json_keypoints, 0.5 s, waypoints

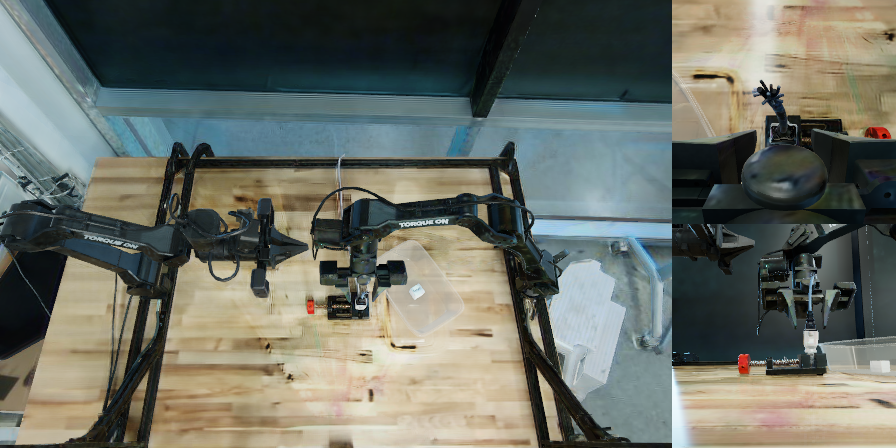R 419 50 95, 0 50 -87, 100 1 0, 49. Camera 484 327 1049, -1 -44 -90, -100 0 1
{"arm": {"points": [419.1, -10.1, 198.5, 384.5, 49.6, 94.4, 453.8, 50.1, 94.7]}}

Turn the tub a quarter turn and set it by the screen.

{"arm": {"points": [387.7, -36.2, 225.2, 352.9, 12.5, 115.5, 422.6, 18.8, 118.5]}}
